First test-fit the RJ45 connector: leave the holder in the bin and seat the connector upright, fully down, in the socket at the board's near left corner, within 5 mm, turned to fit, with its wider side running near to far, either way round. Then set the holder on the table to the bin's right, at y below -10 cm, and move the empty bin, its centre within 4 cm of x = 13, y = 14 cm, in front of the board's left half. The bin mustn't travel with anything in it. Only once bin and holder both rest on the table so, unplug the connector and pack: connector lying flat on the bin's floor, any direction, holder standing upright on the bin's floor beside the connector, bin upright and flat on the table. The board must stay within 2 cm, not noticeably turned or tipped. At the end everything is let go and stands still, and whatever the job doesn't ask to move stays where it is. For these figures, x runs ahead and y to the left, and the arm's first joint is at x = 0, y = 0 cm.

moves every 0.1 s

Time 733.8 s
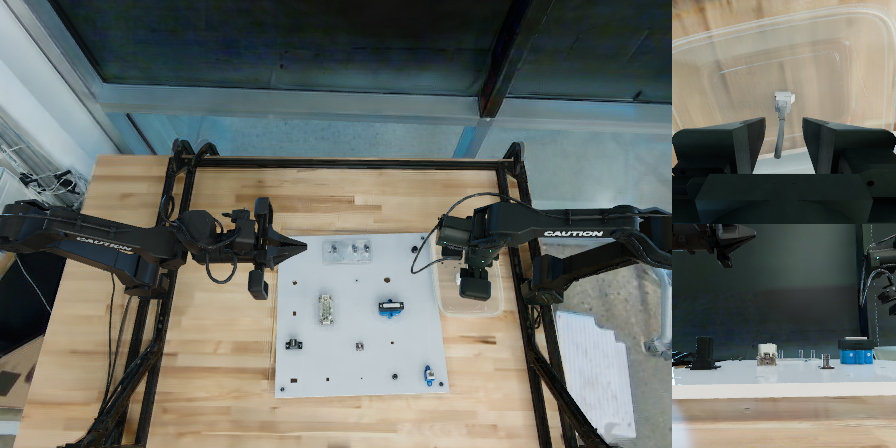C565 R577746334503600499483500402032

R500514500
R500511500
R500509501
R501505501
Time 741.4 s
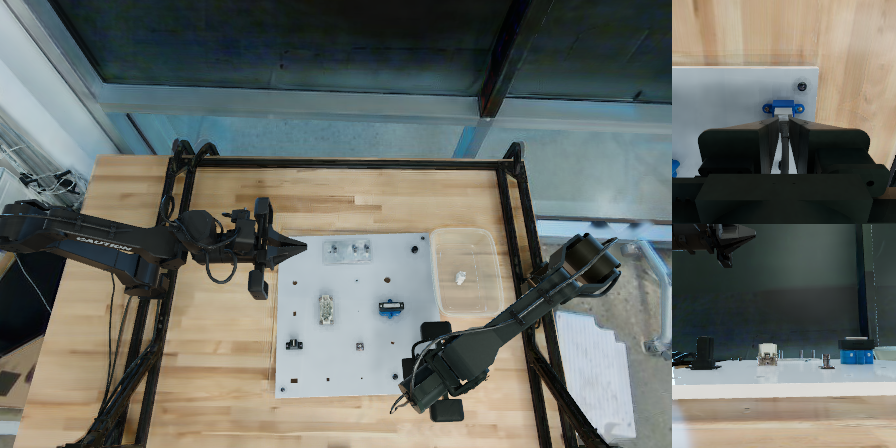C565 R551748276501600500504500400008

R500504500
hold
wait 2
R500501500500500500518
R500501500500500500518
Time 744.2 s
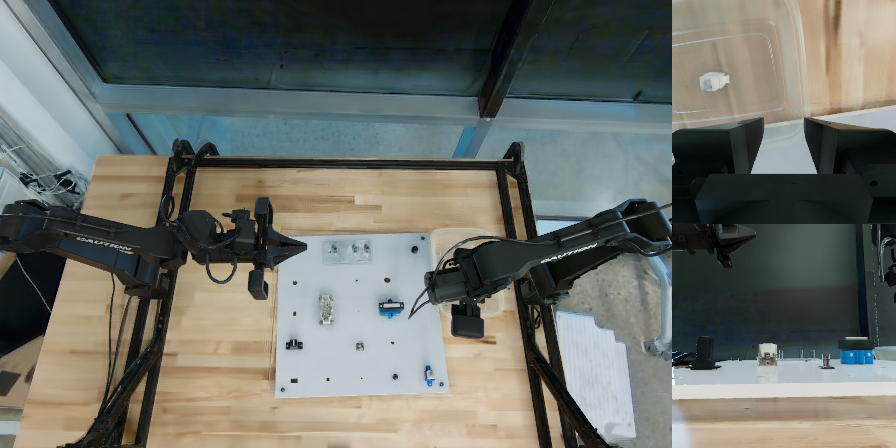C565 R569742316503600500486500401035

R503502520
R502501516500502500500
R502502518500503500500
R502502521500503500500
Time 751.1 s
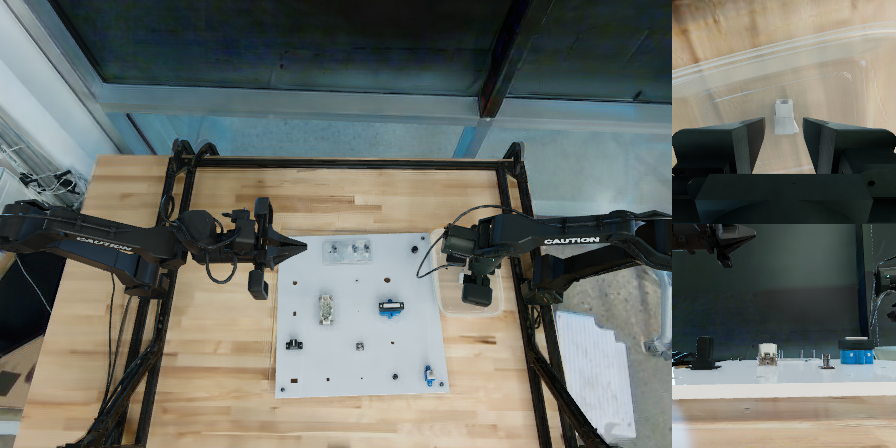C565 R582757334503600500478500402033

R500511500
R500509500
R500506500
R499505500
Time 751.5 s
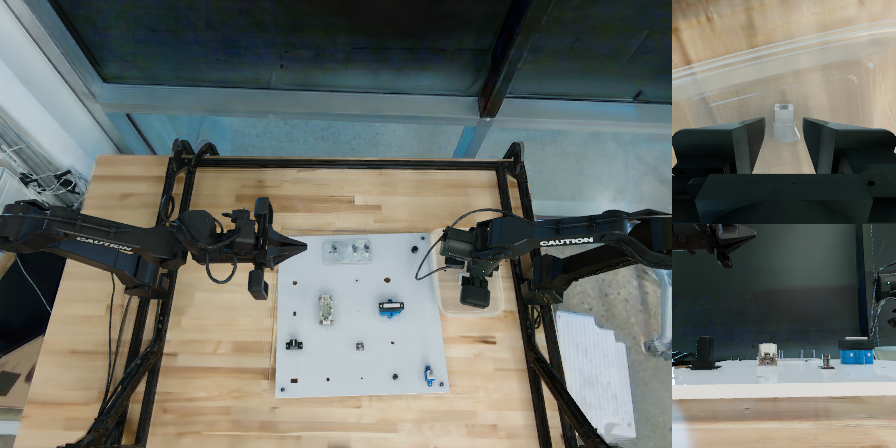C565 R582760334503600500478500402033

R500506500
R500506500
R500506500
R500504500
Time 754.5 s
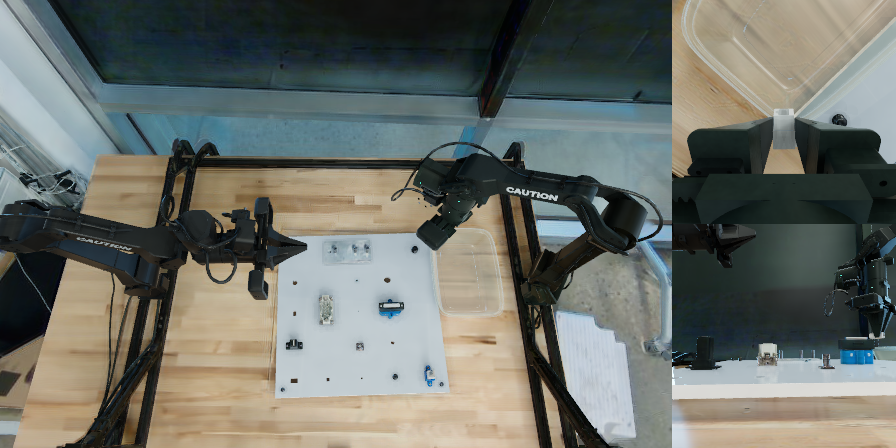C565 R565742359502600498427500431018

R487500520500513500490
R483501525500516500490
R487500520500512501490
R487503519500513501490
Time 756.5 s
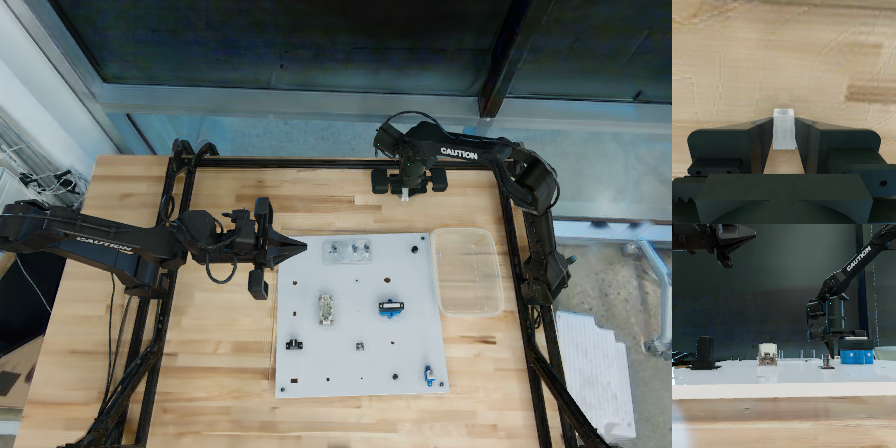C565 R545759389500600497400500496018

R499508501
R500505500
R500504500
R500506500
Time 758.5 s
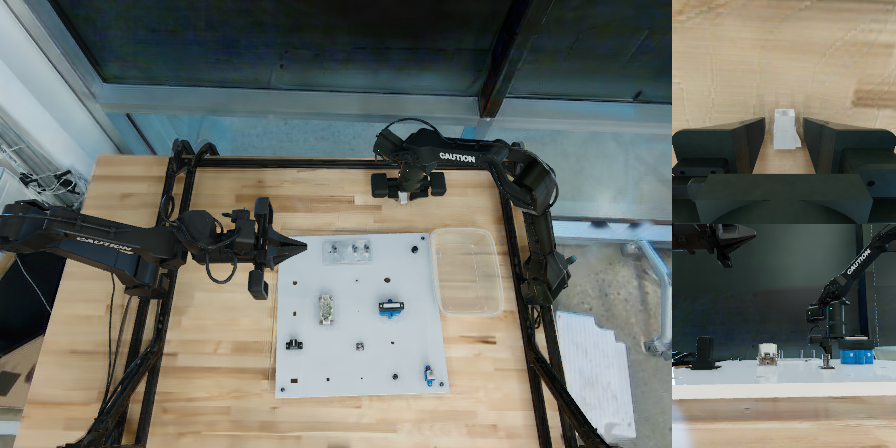C565 R545762389500600503400500497033

R500494501518501501500
R500494501519501501500
R500496499520500501500
R500499498521500501500
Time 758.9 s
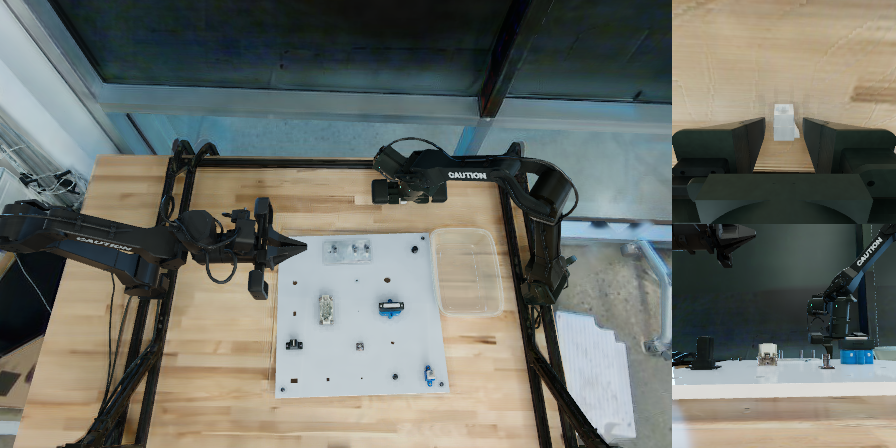C565 R545761389499595530400500497033

R500500497520501501500
R500500497520501501500
R500500497520501501500
R500500497520501501500
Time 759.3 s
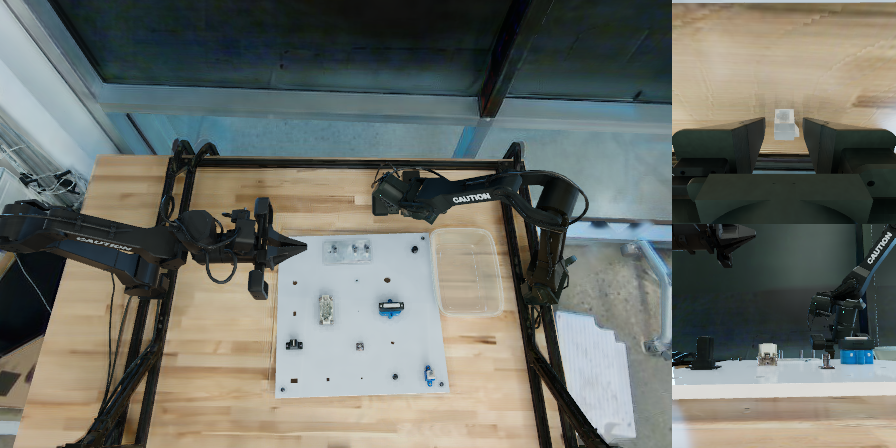C565 R545761388499583555400501497033

R500499497520501501500
R501499497520501501500
R501500498518500501500
R500500498515500501500
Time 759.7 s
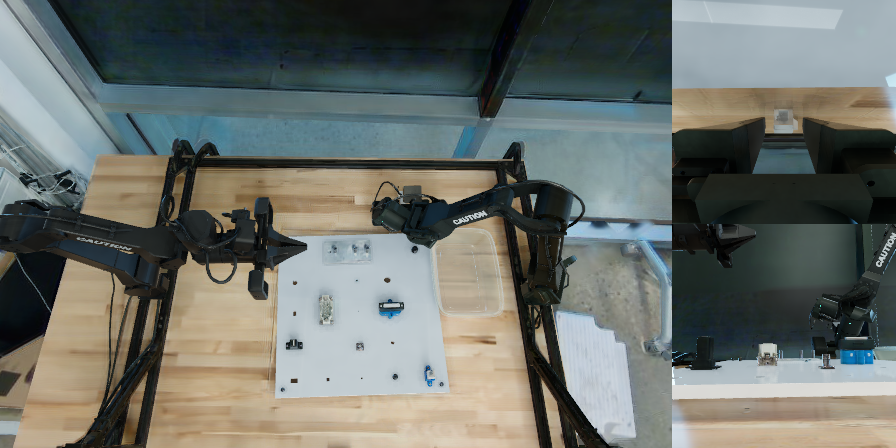C565 R545761387498566575400500497033

R500500499508500500500
hold
hold
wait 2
R501501503500501500500
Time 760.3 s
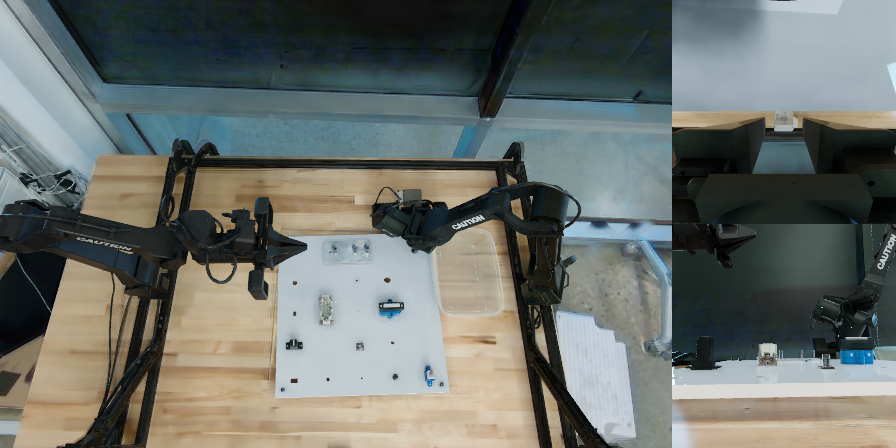C565 R545761387498562578400501497033

R501502505
R500502506500502500500
R499501503
R500502503
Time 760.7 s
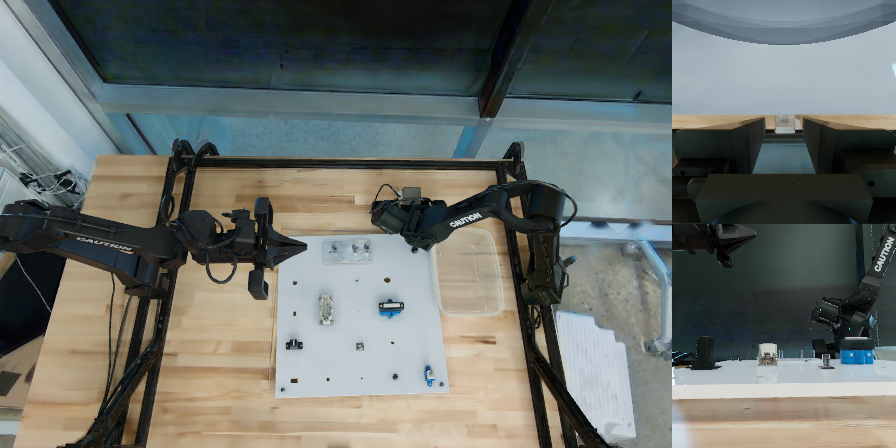C565 R545762389500562578400501499033

R500502505500501500500
R500502506500502500500
R499500503500501500467
R500500501500500500467
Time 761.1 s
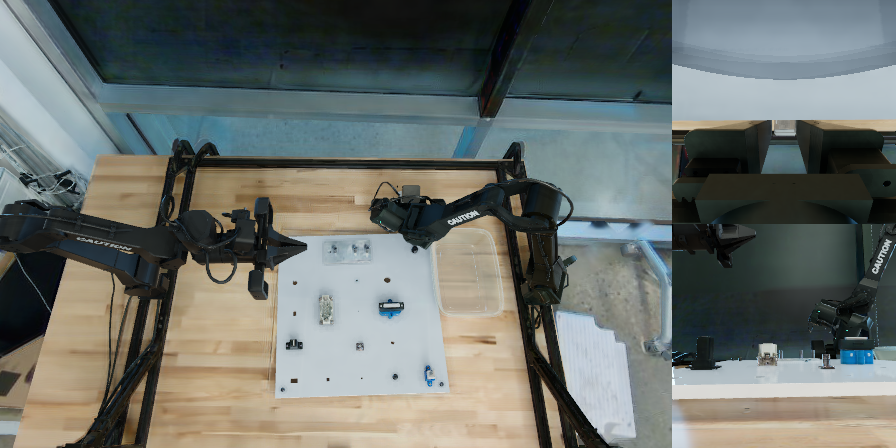C565 R545763391501562578400501501020

R500500500500500500479
R500500499500500500482
R500500500500500500482
R500501500500500500482
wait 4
R501491499495499500490
R502482499489497499490
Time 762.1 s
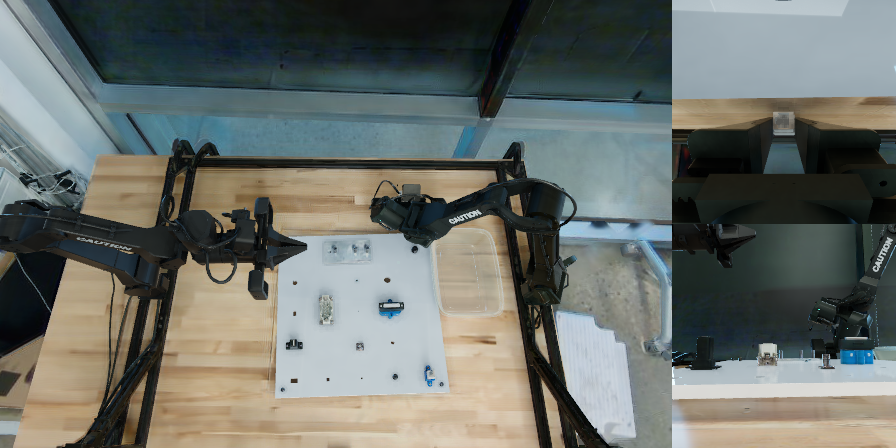C565 R545761390500566575400501500018

R504483498485494498490
R504489497484491498490
R504493496483490498490
R505494496483489498490
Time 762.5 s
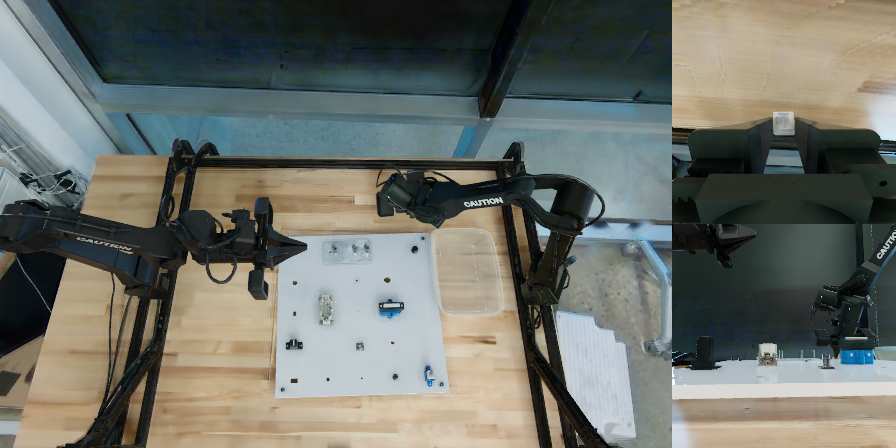C565 R547757389495582557401502488018

R505495496484488497490
R505495497485488496490
R505496497486487495490
R506497496487486494490
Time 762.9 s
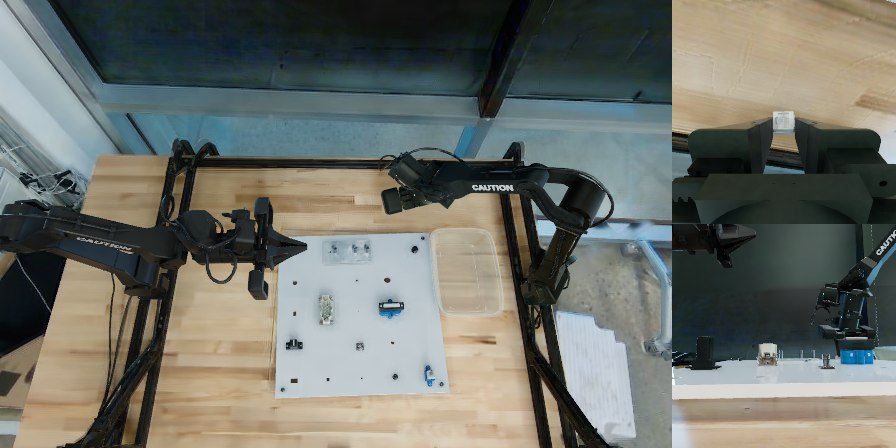C565 R550755387492592537404503471018

R506498497488486493490
R506498497489485493490
R506499497490485492490
R506500497490485492490
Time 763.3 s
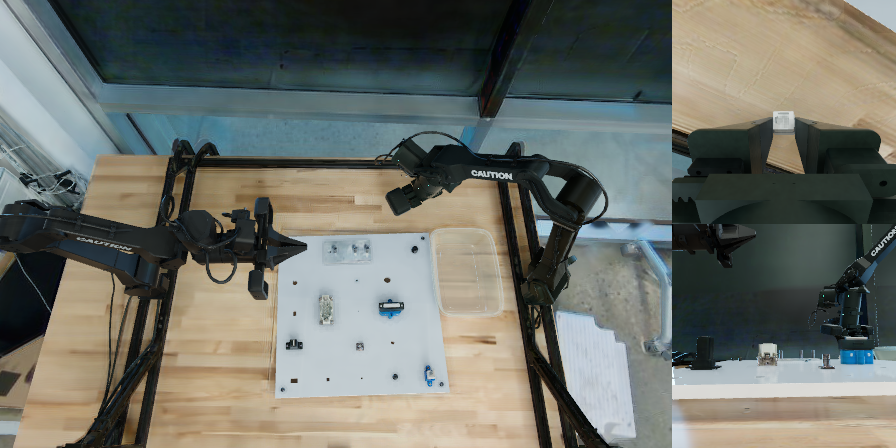C565 R552754386495598521413506452018

R506500497490485492490
R506499498491485492490
R506499497491484492490
R507499497490484492490
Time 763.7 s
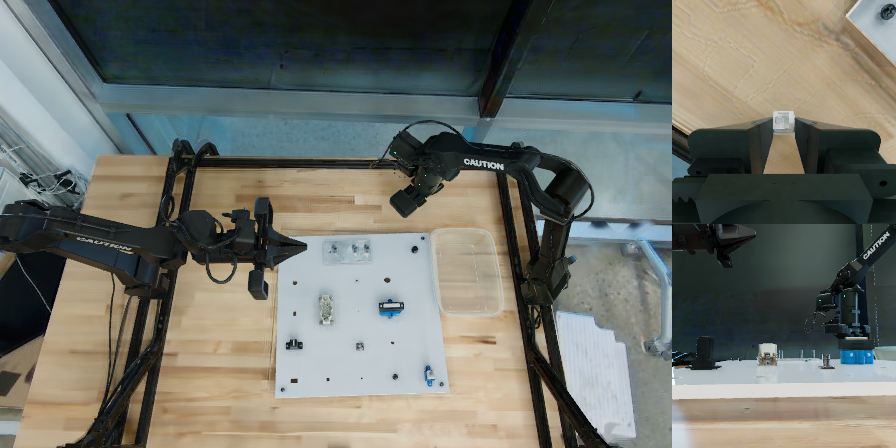C565 R555754385503600507426507434018

R507499497490484492490
R507499498491485491490
R506500499491484491490
R507500498491484491490
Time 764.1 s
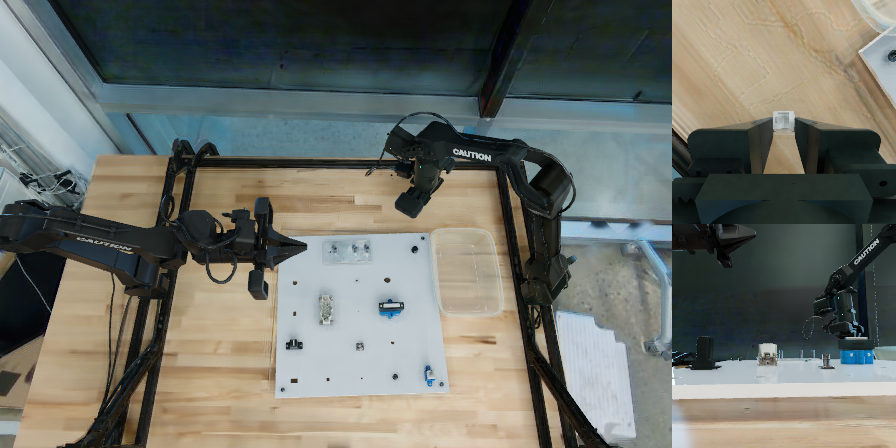C565 R557754384515599494442504418018

R506501498492484491490
R507501498494485490490
R507501498495484489490
R506502499495484489490
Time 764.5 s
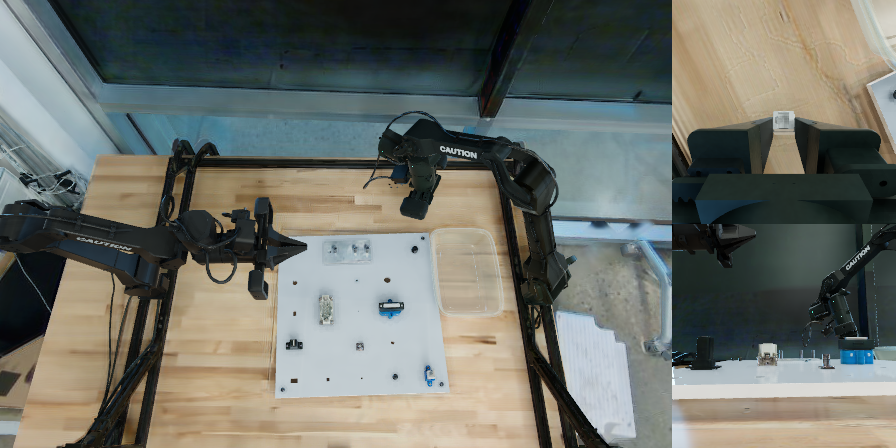C565 R560755384529595490462502408018

R506503499496484489490
R507503499497484489490
R506503499498484488490
R506503499498484488490
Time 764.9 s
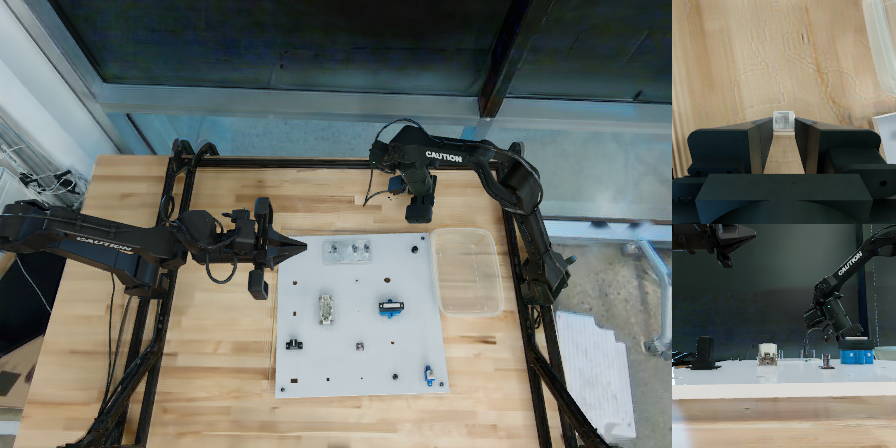C565 R562756383546589494484501401018

R505504499498486490490
R504504500498489492490
R503503500499493495490
R501503500499497498490
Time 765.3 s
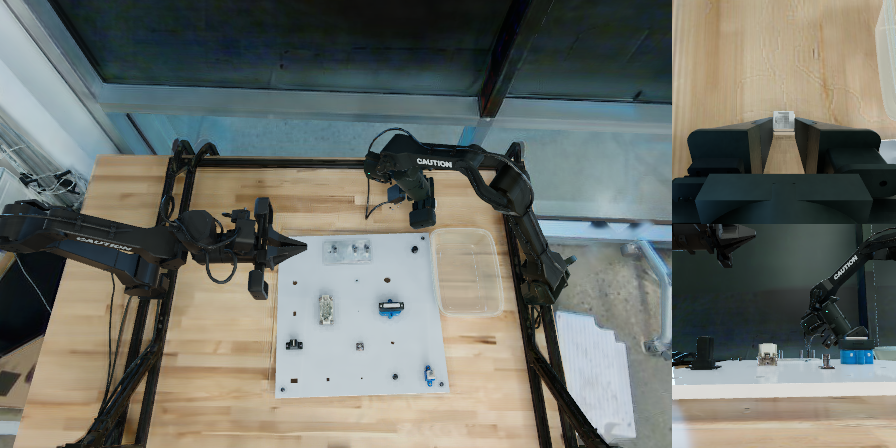C565 R564757383555584498497500400018

R500505500
R500506501
R500504500
hold
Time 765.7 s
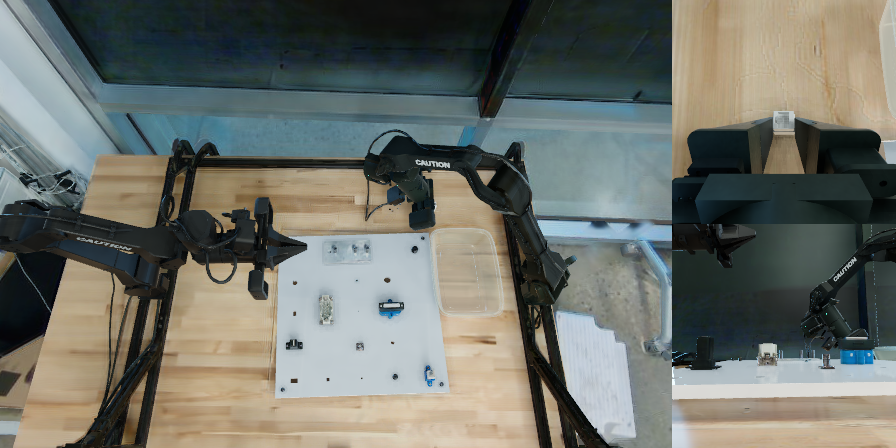C565 R564759383555584498497499400018

hold
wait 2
R500500500500499500515
R500500500500499500515
R500500500500500500513
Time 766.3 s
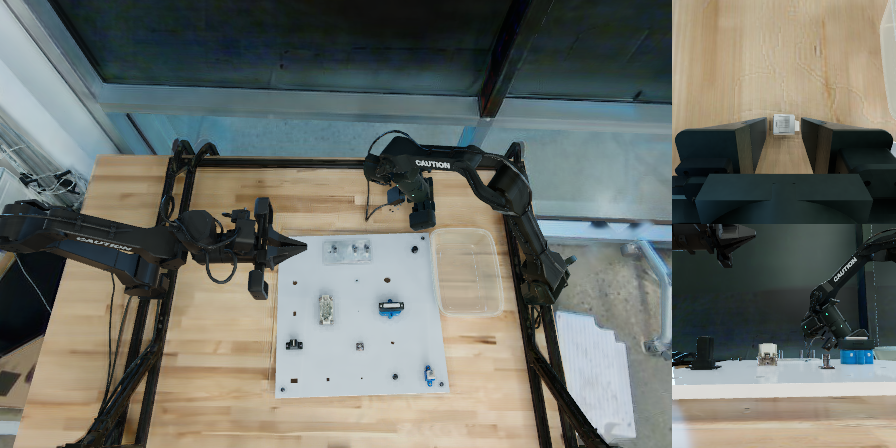C565 R564759383555584498498499400030

hold
hold
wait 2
R496490500500500506500
R492480500500500512500
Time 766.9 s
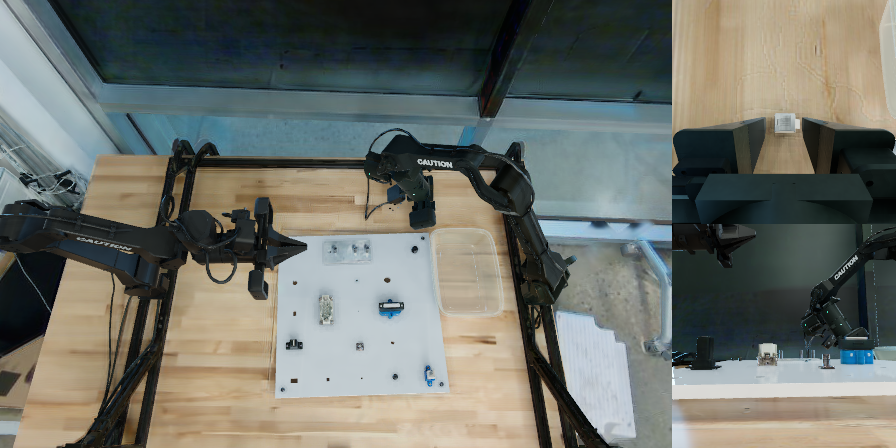C565 R563757383551586499498500400032

R497477495497500516500
R504478489494500518500
R512482485491501517500
R515484483489502516500
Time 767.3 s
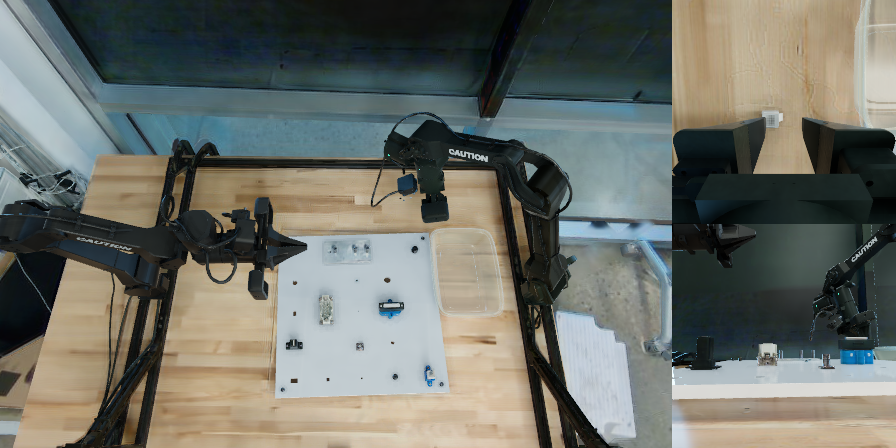C565 R565748379529595490497490401032

R517487481488502516500
R518488479487501516500
R517495479489501511500
R514500482491501507500
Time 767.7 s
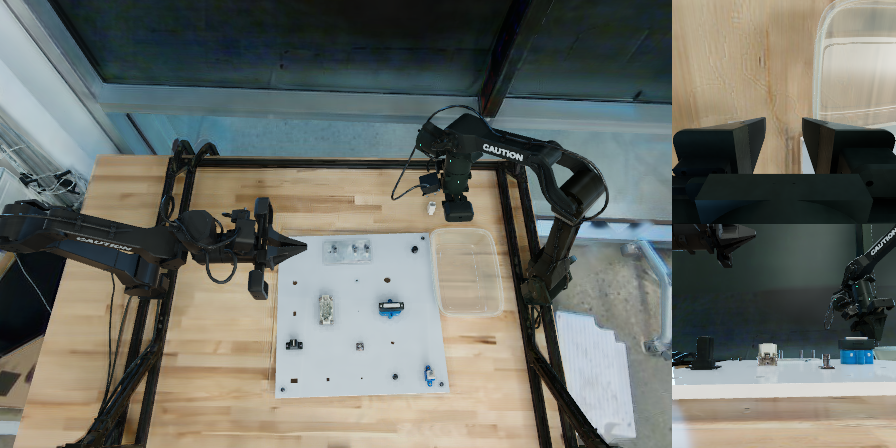C565 R571745371510596474498474404032

R512502485493500505500
R510501488494500504500
R507501491495500503500
R505502493497500502500
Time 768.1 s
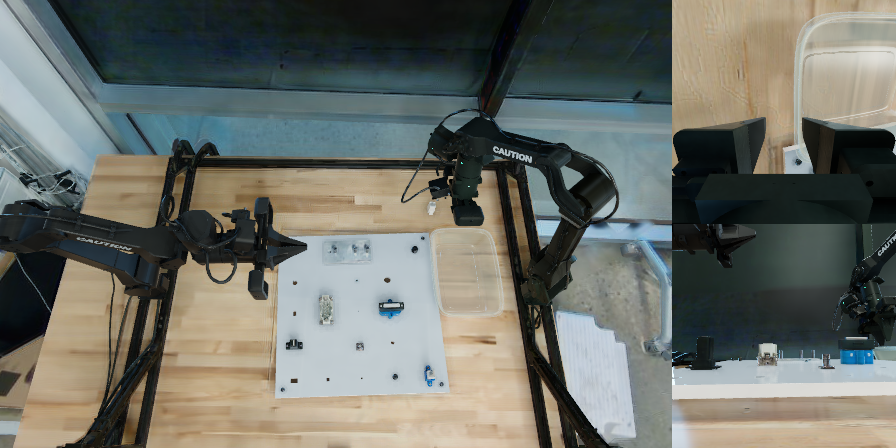C565 R575745367505594466499466406032

R504502494497500501500
R504502495
R504502495498500501500
R504502495498500501500
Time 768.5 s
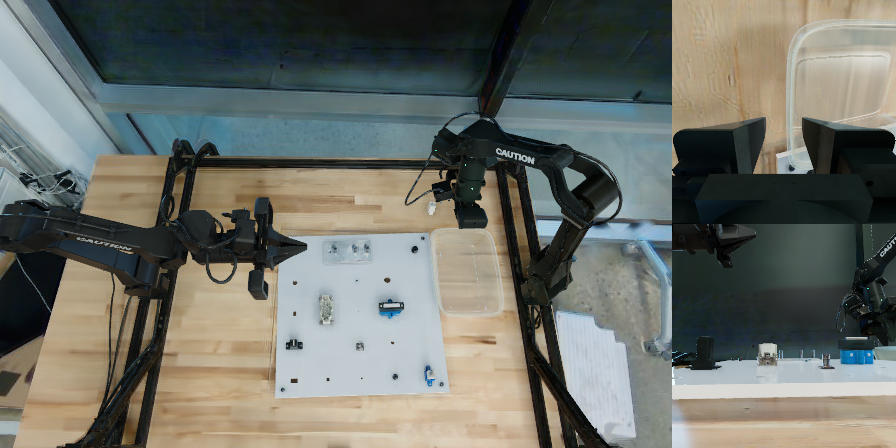C565 R576746365504593463500463407032

R504502495498500501500
R503501496
R501500498
hold
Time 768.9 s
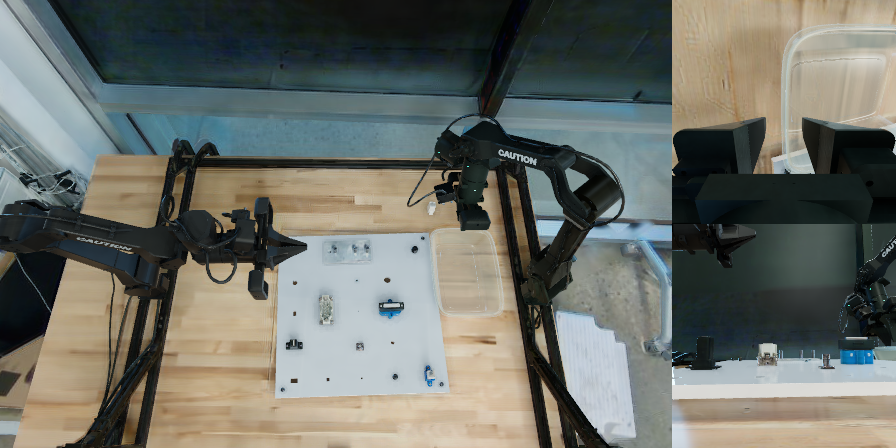C565 R577747363503593462500462407032

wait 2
R500506497499500500500
R500512495
R500510496
R500508497
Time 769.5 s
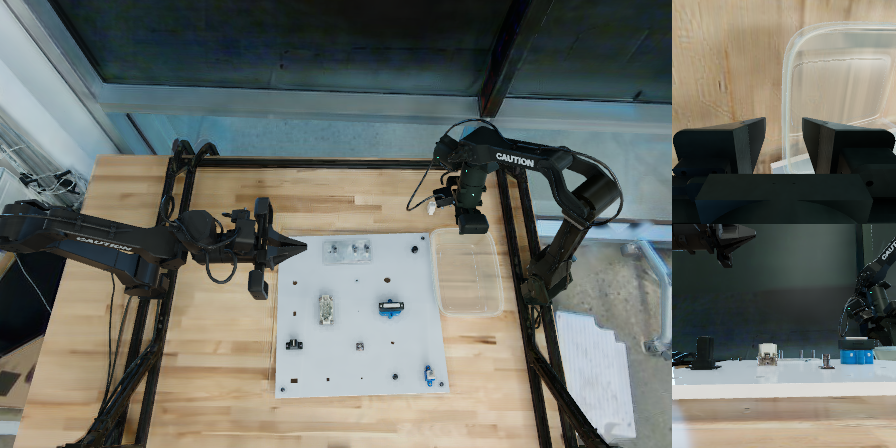C565 R577750362503592462500462408032

R500508496
R500509496
R500507497
R500506497
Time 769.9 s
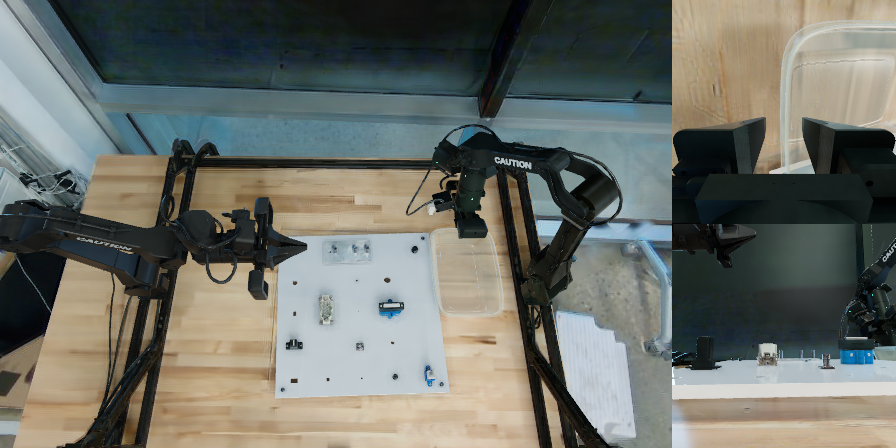C565 R577753361503592462500462408032

R500506498
R501507498
R500506498
R500504497
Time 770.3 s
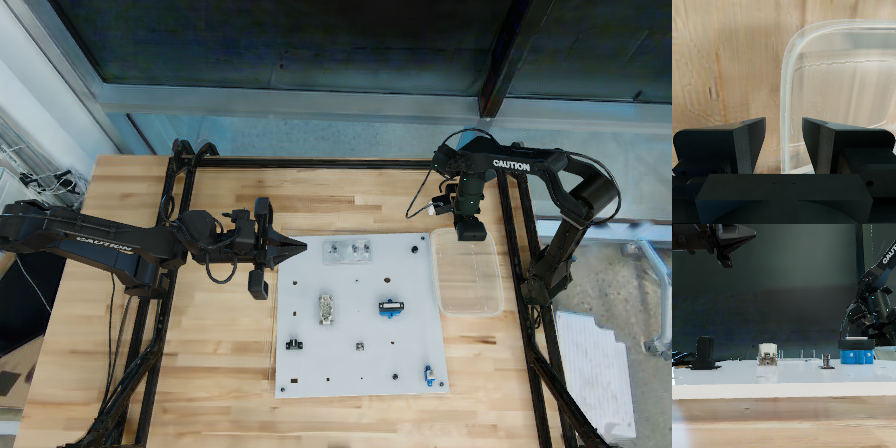C565 R577755360503592462500462408032

R500502499500500501468
R500501500500500501468
R500500500500500500480
hold
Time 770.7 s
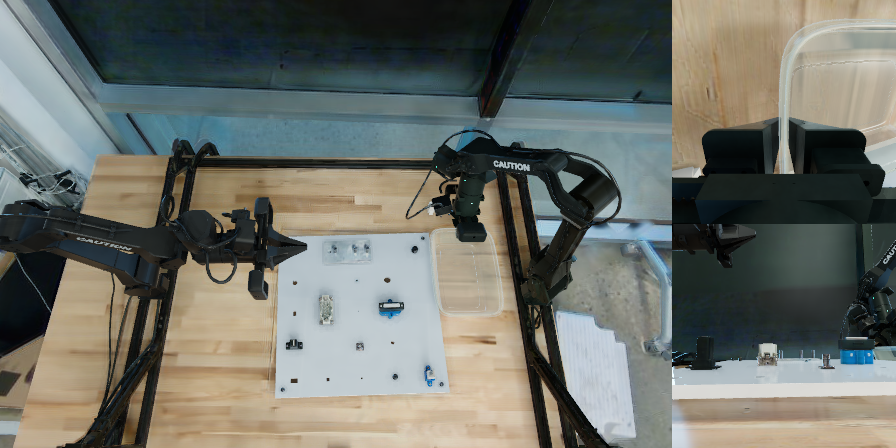C565 R577755360502592462500462408005

hold
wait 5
R501491497
R501482495
R502486481
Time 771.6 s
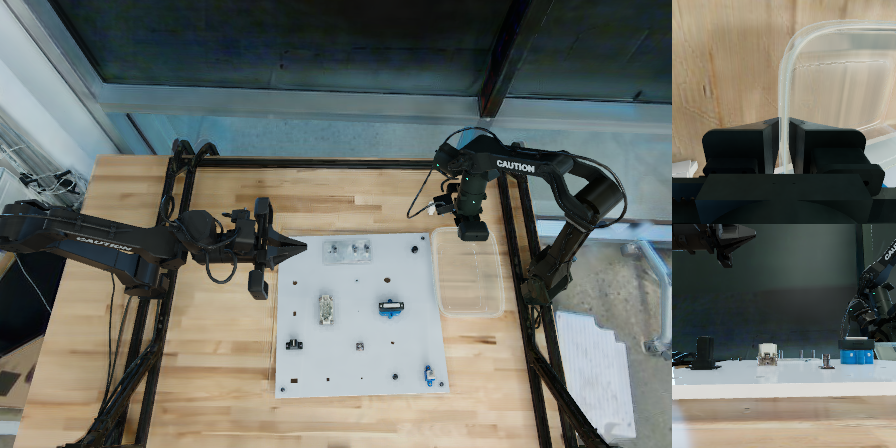C565 R578751358503592462500462408004

R504494469
R504499471
R504499472499499500496
R504500467
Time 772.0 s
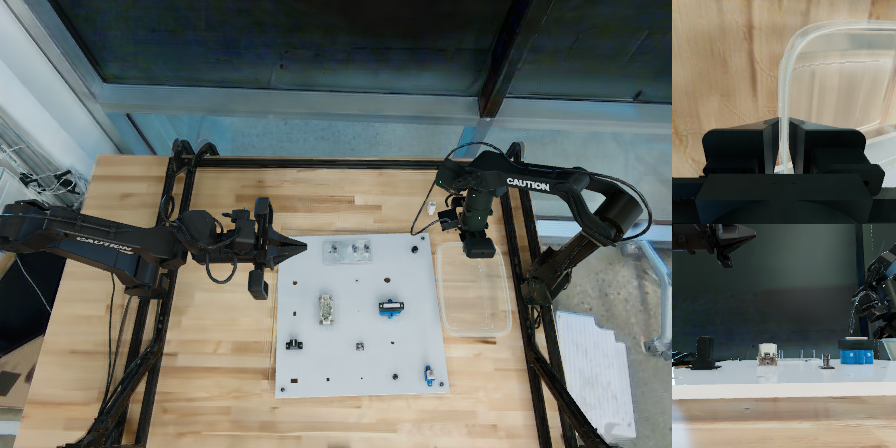C565 R579750348503592462501462408004

R505500463
R505500463
R505501463500499501496
R505501463
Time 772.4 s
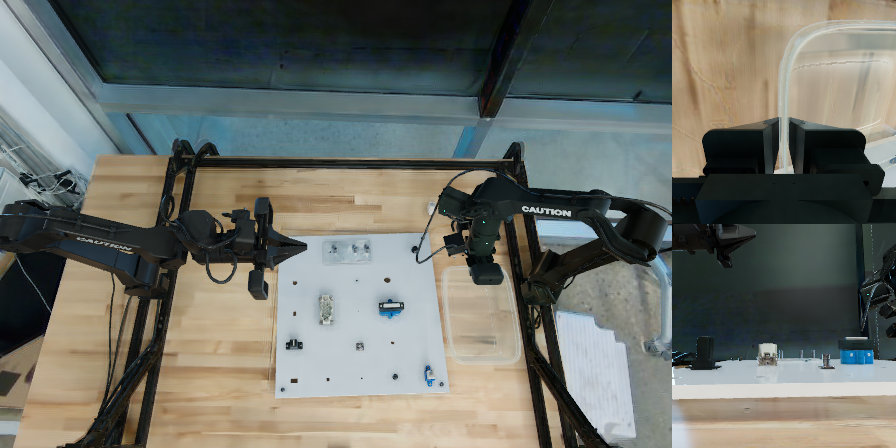C565 R581750331504593462502462407004

R504500465
R504500469
R504501474499500500496
R503501479
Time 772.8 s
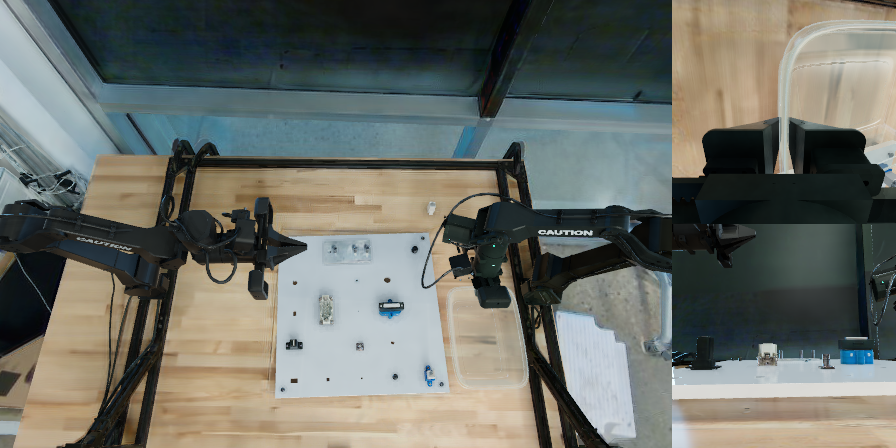C565 R582750321504593462502462407004

R502503484
R502505488
R501506491
R501505493
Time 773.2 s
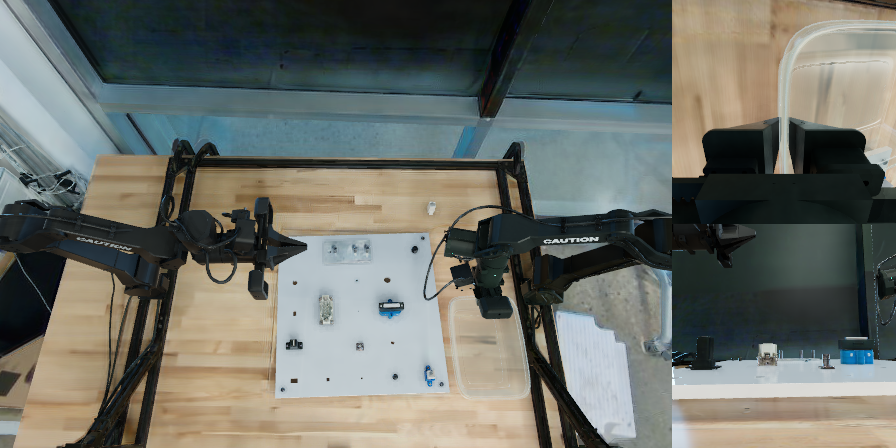C565 R583752315504593462503462407004

R501503496
R501503498
R500505499
R500506499
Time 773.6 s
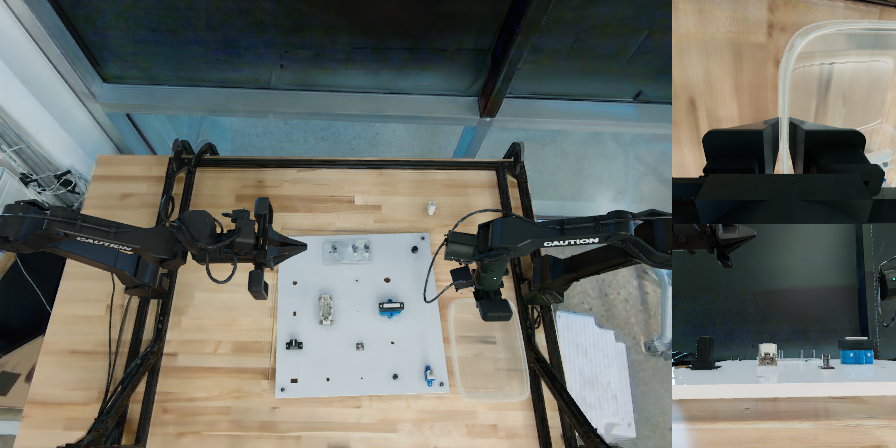C565 R583753314503592462503462408004

R500506499
R501506499
R501504499
R501502500
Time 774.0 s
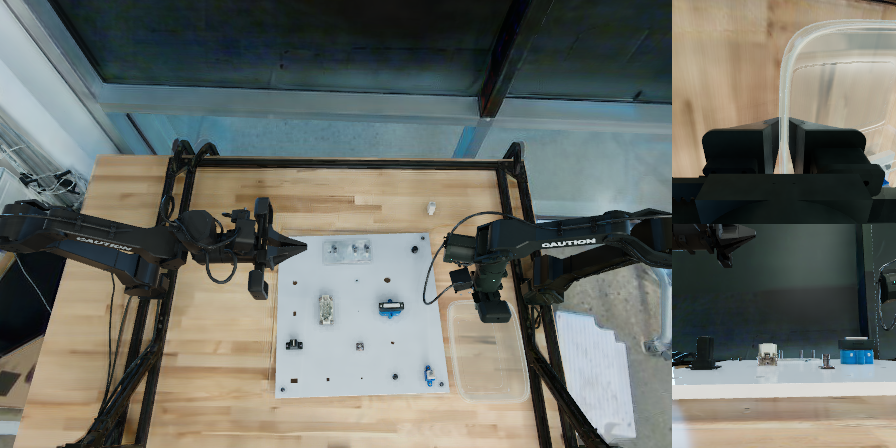C565 R583755314503592461503461408004

hold
hold
R501500500500499499529
R501500500500499499529
R500500500500500500522
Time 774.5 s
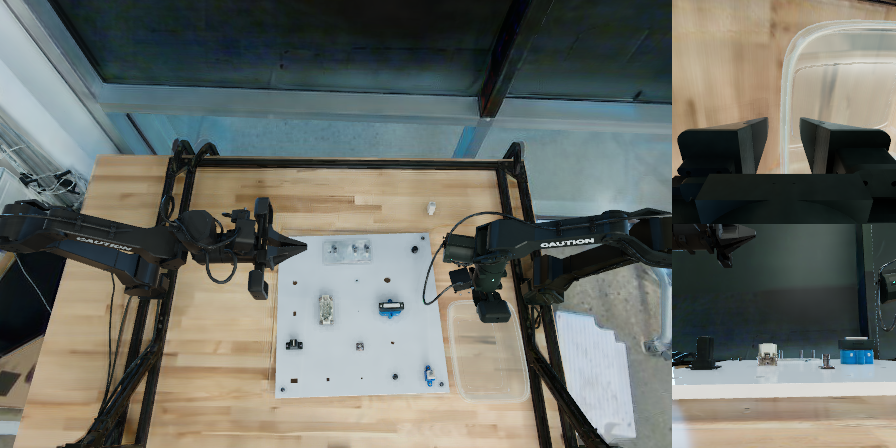C565 R583755314504593462503462407029

R500500500500500500505
hold
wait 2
R499489504
R500478508
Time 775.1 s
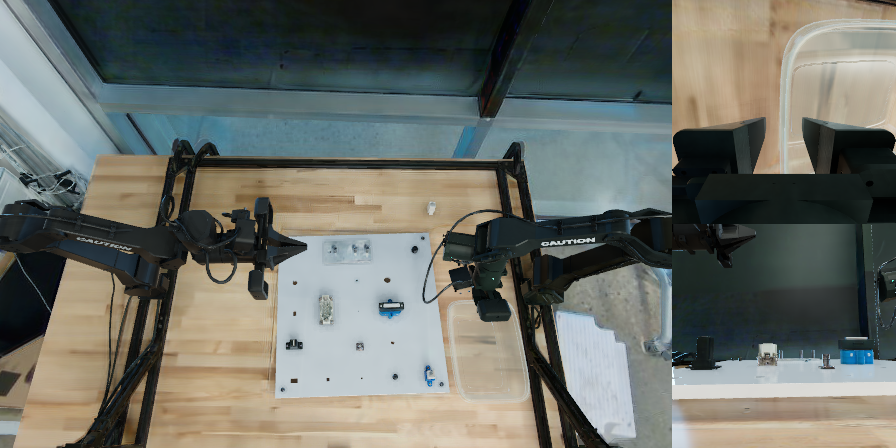C565 R583753315504592462503462408032

R496473506497496505500
R492473501494492510500
R488480494493489513500
R488487490492488513500
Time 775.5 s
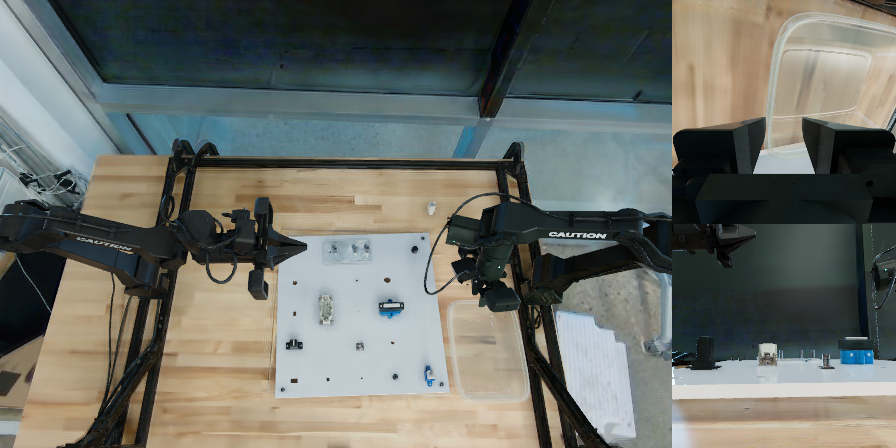C565 R579744315497589455518456412032

R488491488492487513500
R487491488492487514500
R487492488492487513500
R487493488492487513500
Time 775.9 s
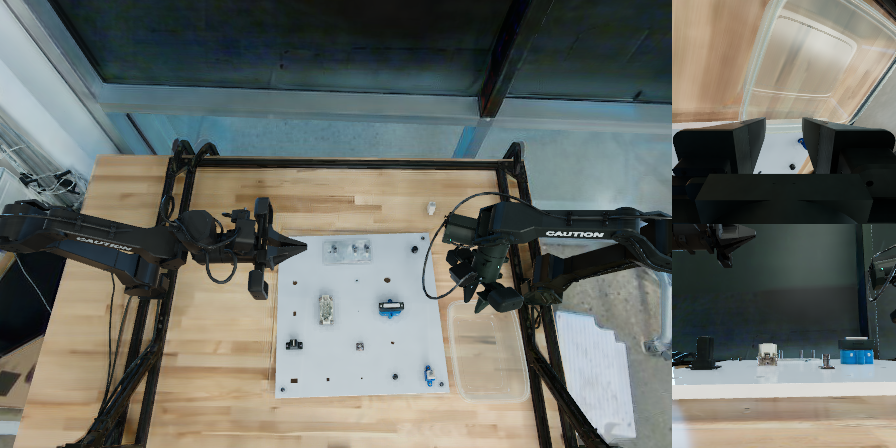C565 R574741310490582444541452423032

R488494487492487513500
R488494487492487513500
R488495487492487513500
R487496486492488513500
